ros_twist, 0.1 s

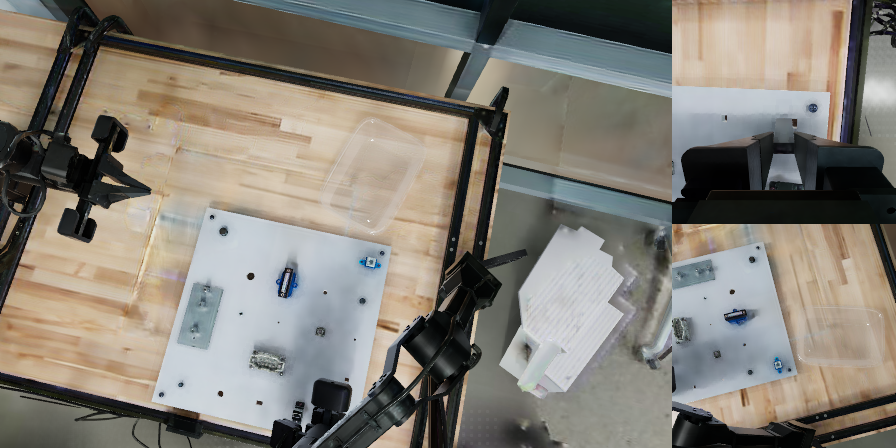R 185 302 82, -20 -16 -97, -5 99 -16, 16. Camera 214 147 991, 5 -21 -98, -98 -22 0

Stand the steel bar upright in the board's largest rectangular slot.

twist: {linear: {x: 0.004, y: 0.003, z: -0.020}, angular: {x: -0.08, y: 0.00, z: 0.03}}
gripper: {position: 0.000}
